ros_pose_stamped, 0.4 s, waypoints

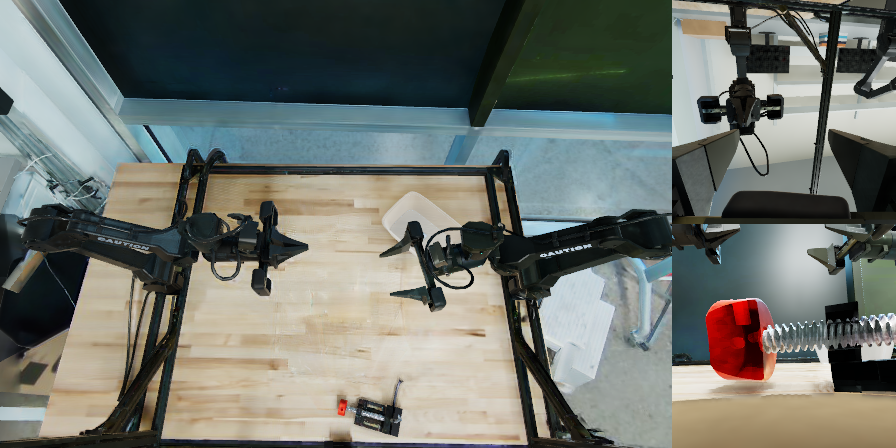R 366 34 244, 97 22 -7, -23 97 -3, 80. Camera 470 299 1047, 1 -43 -90, -100 -1 -1
pose: {position: {x: 0.3661, y: 0.0340, z: 0.2441}, orientation: {x: -0.092, y: 0.724, z: 0.068, w: 0.680}}
gripper: {position: 0.0798}

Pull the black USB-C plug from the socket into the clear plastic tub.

pose: {position: {x: 0.3573, y: 0.0691, z: 0.2170}, orientation: {x: -0.172, y: 0.727, z: 0.125, w: 0.652}}
gripper: {position: 0.0736}
